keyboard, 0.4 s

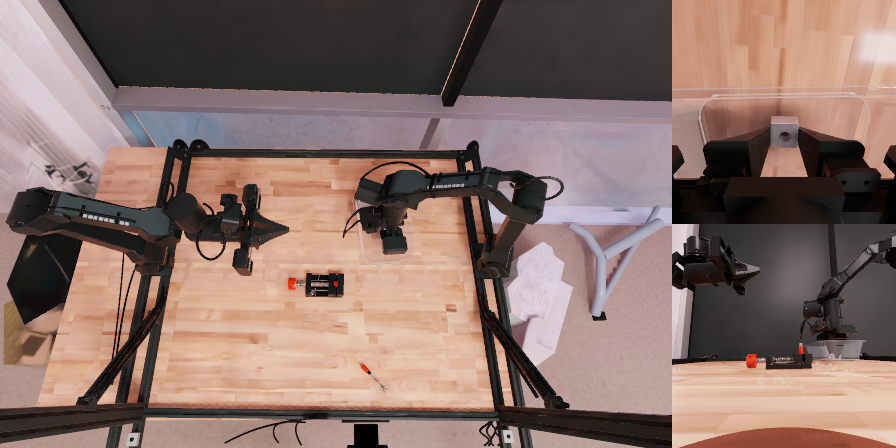R 185 988 421, 0 100 -1, 8 -1 -100, 29. Camera 1017, 4 91 41, 100 -4 0

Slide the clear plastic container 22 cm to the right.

> d1 f6 x20
